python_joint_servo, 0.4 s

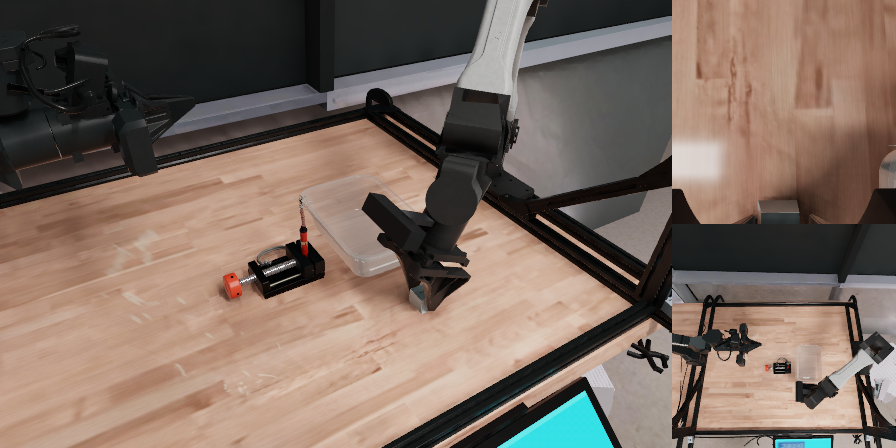R joints 38 107 62 -26 16 36, 299 203 15, 43 -2 -90, -3 -100 1, 42. Camera 694 614 541, -41 -69 -59, -86 50 1
arm.servo_j([0.658, 1.860, 1.082, -0.450, 0.280, 0.636])
arm.gripper.move(0.042)

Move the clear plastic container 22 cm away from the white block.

arm.servo_j([0.664, 1.781, 1.155, -0.603, 0.303, 0.622])
arm.gripper.move(0.044)
